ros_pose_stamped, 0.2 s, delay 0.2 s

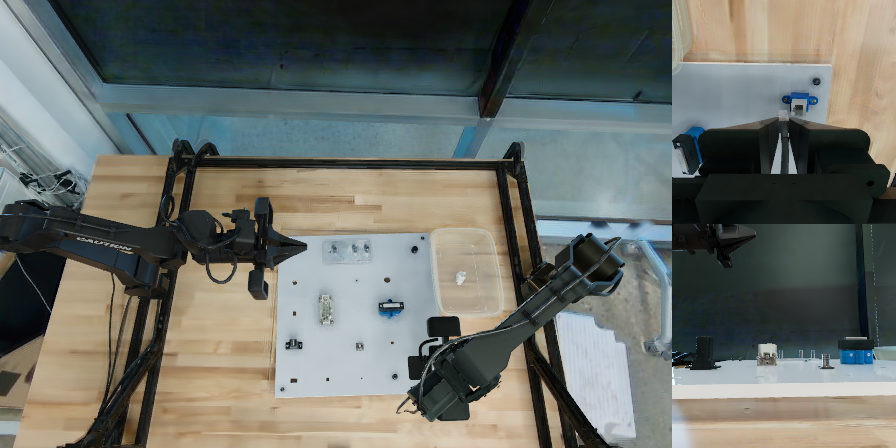R 264 186 111, 4 -12 -99, -4 99 -12, 8. Camera 474 303 1049, 1 -42 -91, -100 -2 0
pose: {position: {x: 0.2640, y: 0.1855, z: 0.1109}, orientation: {x: -0.023, y: 0.998, z: -0.062, w: 0.019}}
gripper: {position: 0.0083}

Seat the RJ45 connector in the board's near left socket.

pose: {position: {x: 0.2684, y: 0.1931, z: 0.1034}, orientation: {x: -0.025, y: 0.997, z: -0.074, w: 0.025}}
gripper: {position: 0.0000}
